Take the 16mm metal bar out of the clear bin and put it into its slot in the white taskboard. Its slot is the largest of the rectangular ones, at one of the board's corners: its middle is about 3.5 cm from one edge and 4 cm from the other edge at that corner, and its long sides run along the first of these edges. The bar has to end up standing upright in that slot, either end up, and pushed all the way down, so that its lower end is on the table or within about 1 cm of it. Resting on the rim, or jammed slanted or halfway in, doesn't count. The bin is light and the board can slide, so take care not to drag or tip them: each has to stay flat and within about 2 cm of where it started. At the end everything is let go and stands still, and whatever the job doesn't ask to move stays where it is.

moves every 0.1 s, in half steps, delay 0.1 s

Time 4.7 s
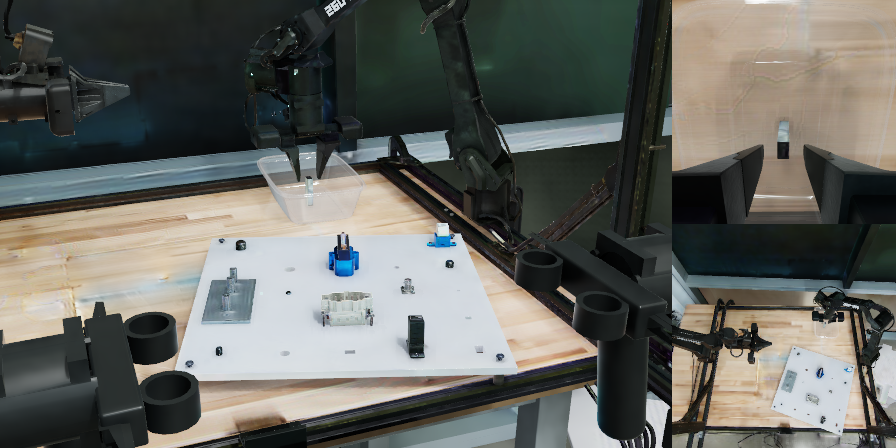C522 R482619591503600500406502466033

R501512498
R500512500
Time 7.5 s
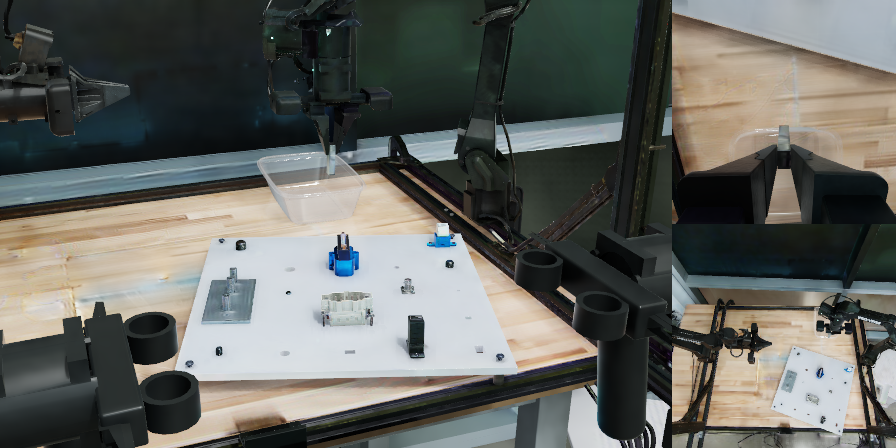C522 R494599563499600496404498471010

R516496460498502503491
R524496446498502503491
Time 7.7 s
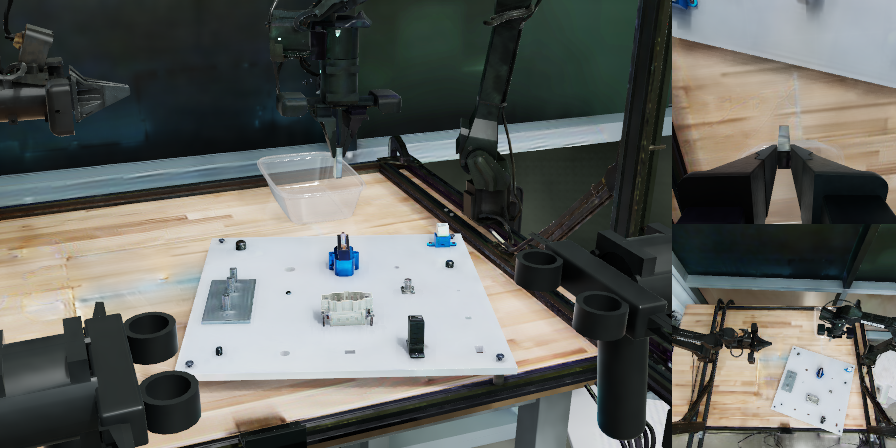C522 R496598558498600496404497473010

R529494429498502503491
R518496458
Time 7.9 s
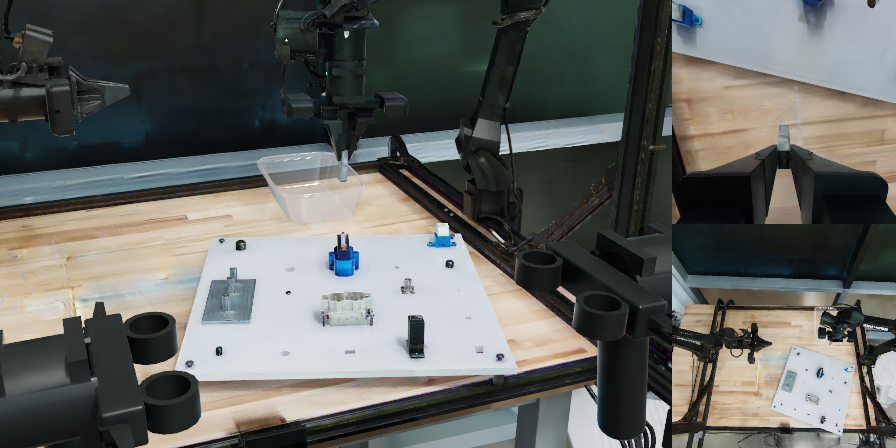C522 R499598552497600495404496473010

R518498461499504502491
R524498446496504502491
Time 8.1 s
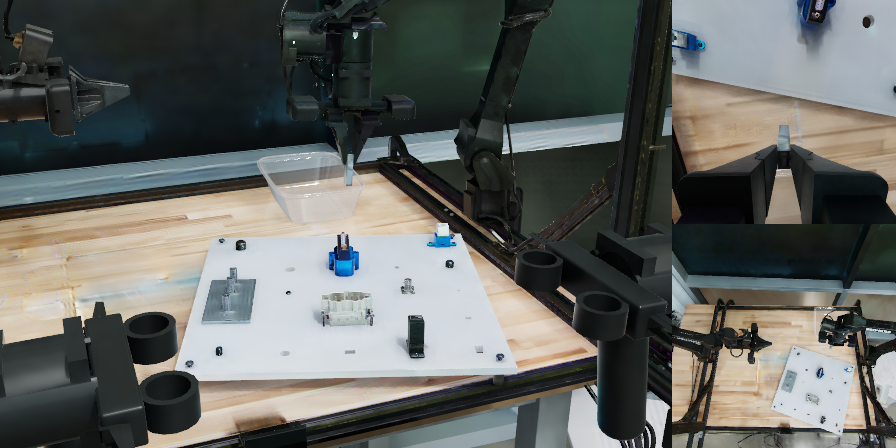C522 R501598548497600495403496474010

R530498431496504502491
R516498460
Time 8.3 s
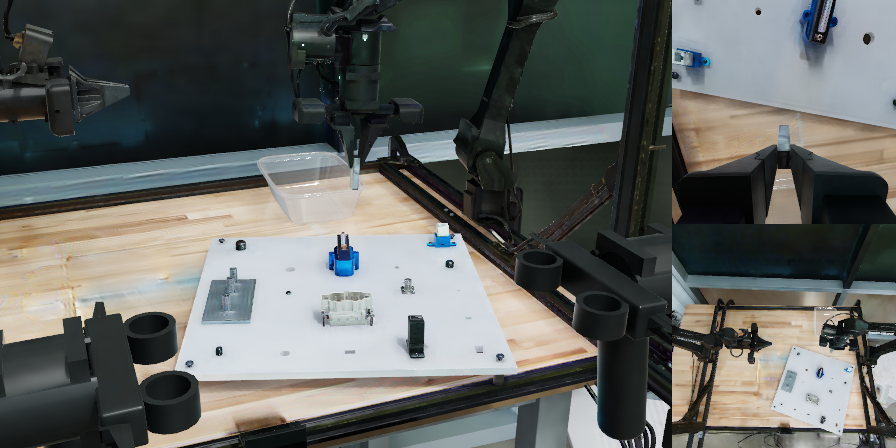C522 R503598542496600494403495476010

R516500460498502503491
R523500445498504503491
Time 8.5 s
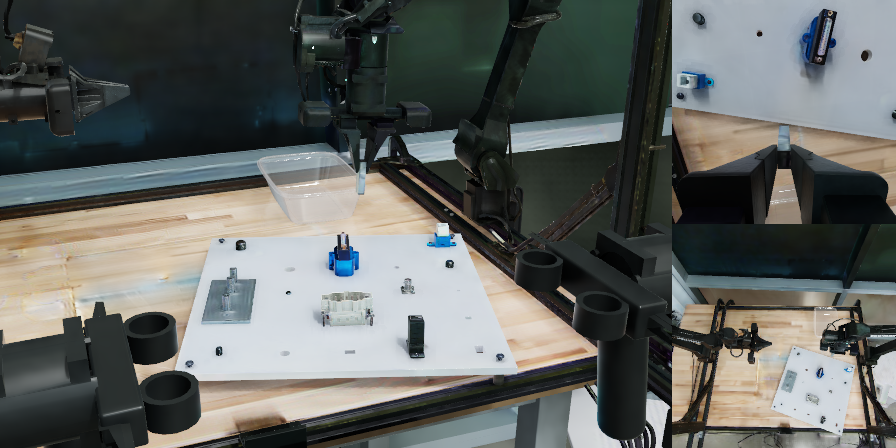C522 R505598538496600494403494477010

R530500431498504503491
R518500461
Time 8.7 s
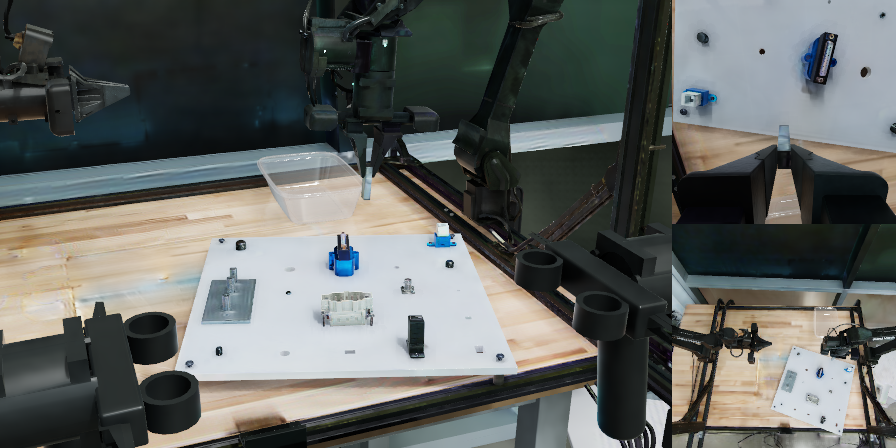C522 R508598532495600493403493478010

R516500460498502503491
R523500445
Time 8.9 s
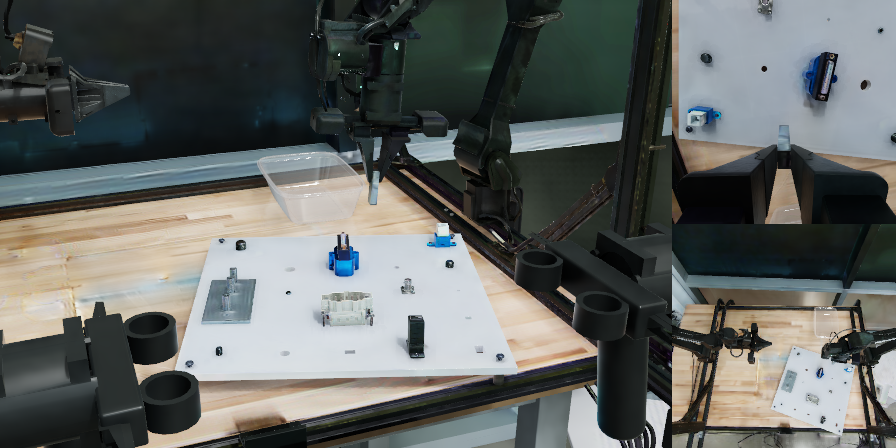C522 R510598528494600493403492479010

R530500431496504505491
R516500460
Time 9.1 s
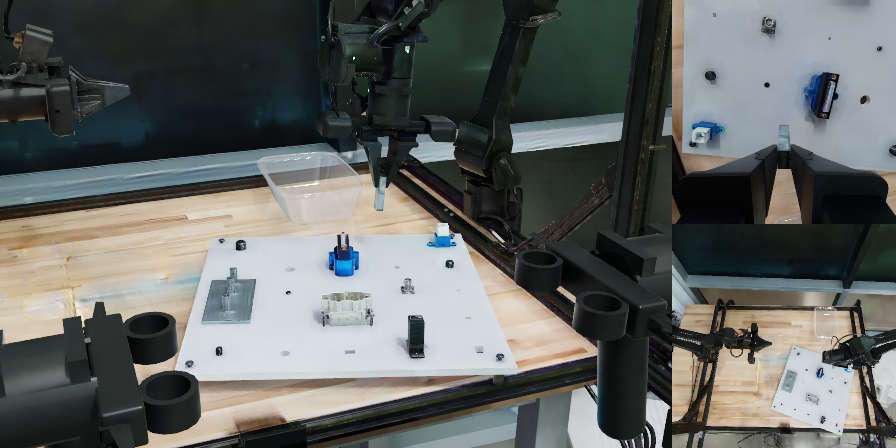C522 R513598521492599492402491480010

R516502460
R523504448497502500491
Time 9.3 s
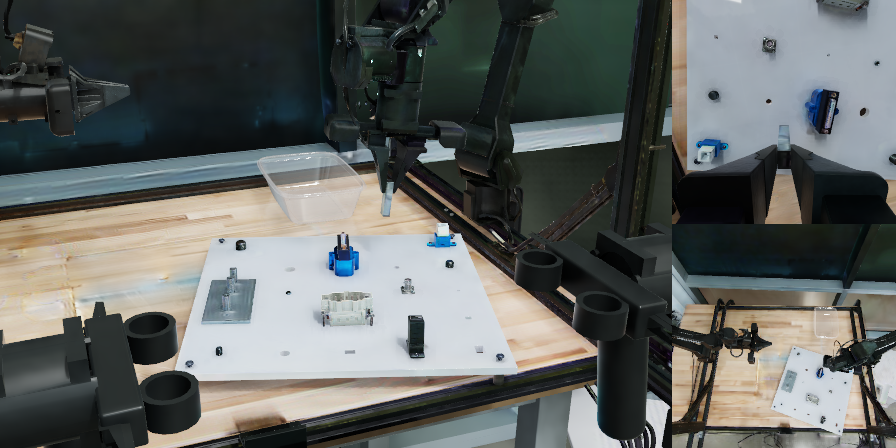C522 R514598517491599492402490481010

R530502431496504502491
R516500457
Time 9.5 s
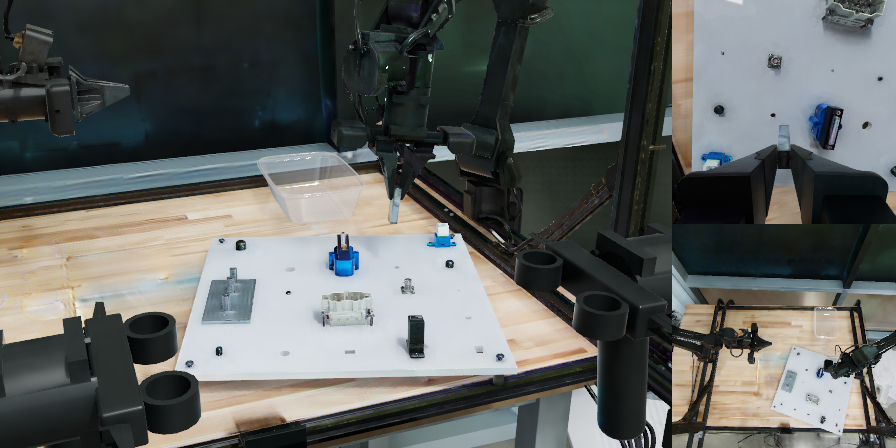C522 R517599511491599491402489482010

R516502460498504503491
R521504446
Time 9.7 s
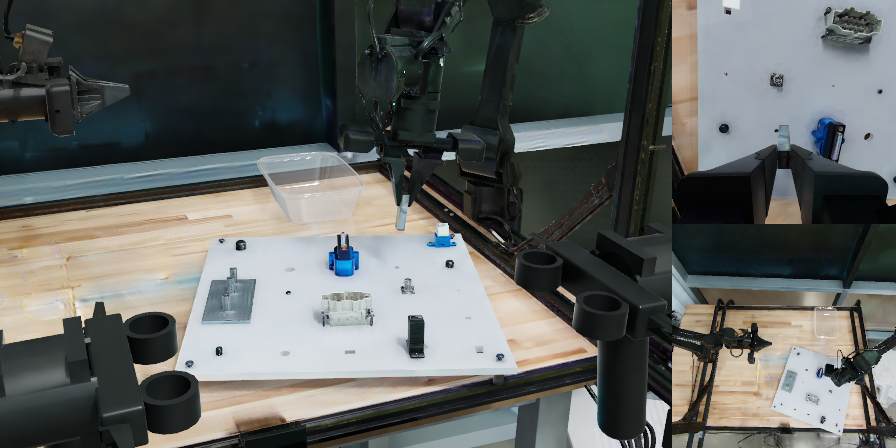C522 R519599507490599491402488483010

R529504429498502503491
R516502457
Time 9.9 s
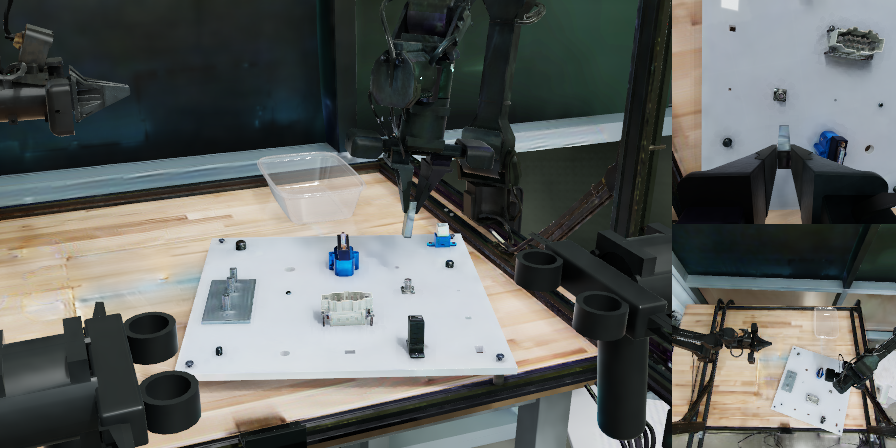C522 R521600501489599491402487484010

R518502458498502503491
R523504445498504503491
